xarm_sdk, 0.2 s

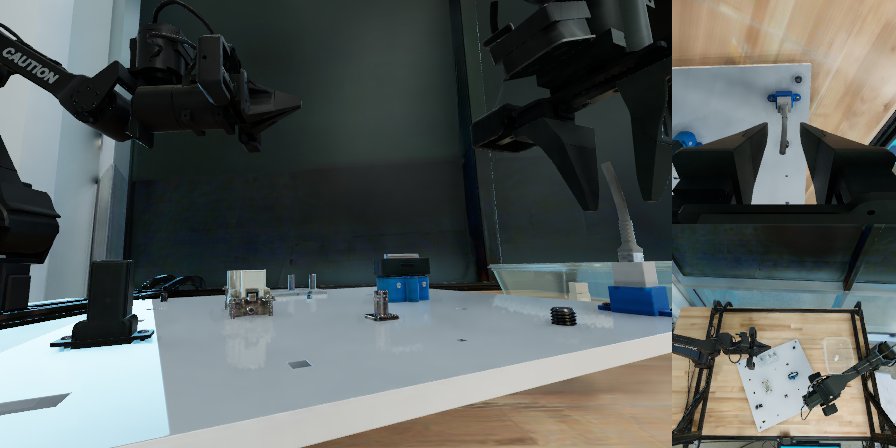R 299 178 111, 0 1 -100, -37 93 1, 29. Camera 485 385 64, 1 -99 14, -100 -2 -2
arm.set_servo_cartesian([298.6, 178.0, 110.7, 179.5, 0.1, -158.0])
arm.set_gripper_position(313)

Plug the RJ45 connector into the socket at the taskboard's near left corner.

arm.set_servo_cartesian([297.6, 177.3, 147.7, 179.2, -0.3, -158.0])
arm.set_gripper_position(324)
